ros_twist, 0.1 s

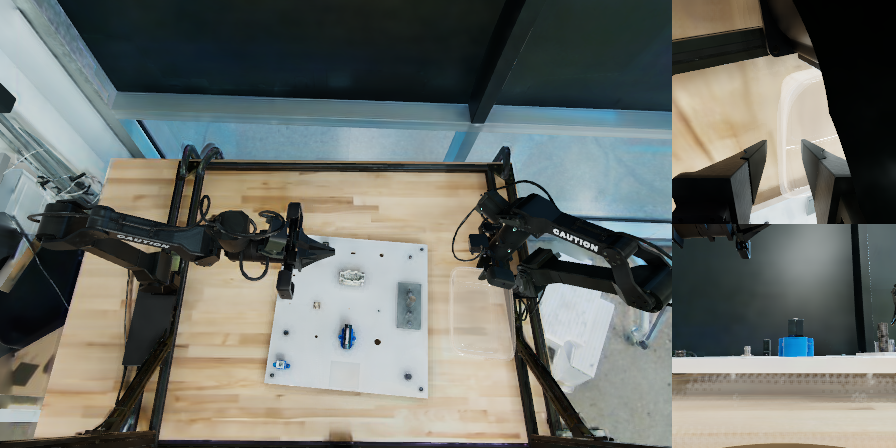R 107 -33 52, 23 30 -93, 11 94 33, 31. Camera 482 304 1059, 0 -42 -91, -100 -1 1

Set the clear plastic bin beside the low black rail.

twist: {linear: {x: 0.004, y: -0.002, z: -0.012}, angular: {x: 0.00, y: 0.00, z: 0.00}}
gripper: {position: 0.000}
